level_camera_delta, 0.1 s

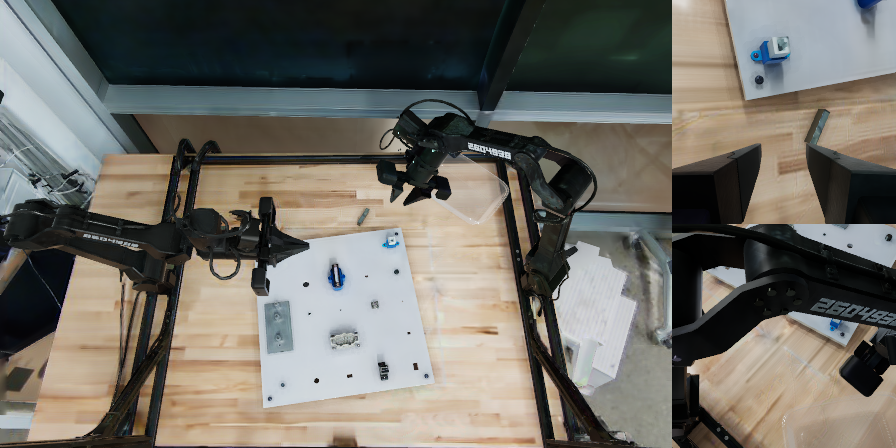R 143 949 495, -38 89 -26, -92 -38 6, 33. Camera 1047, -1 91 41, 100 2 0

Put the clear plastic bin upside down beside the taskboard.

R535498497519491504501
